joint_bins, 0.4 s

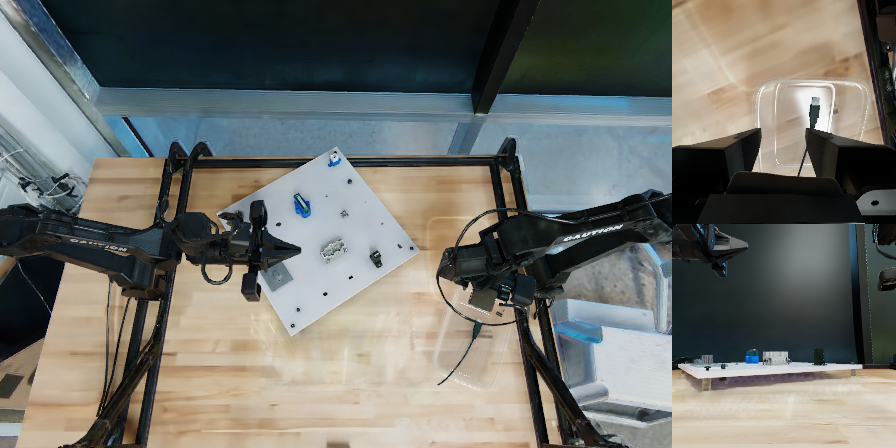R joints 8 64 50 -74 -4 -58, 164 33 137, 2 9 -100, -92 40 2, 39. Camera 463 293 1046, 0 -42 -91, -100 2 -1

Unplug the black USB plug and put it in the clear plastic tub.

done
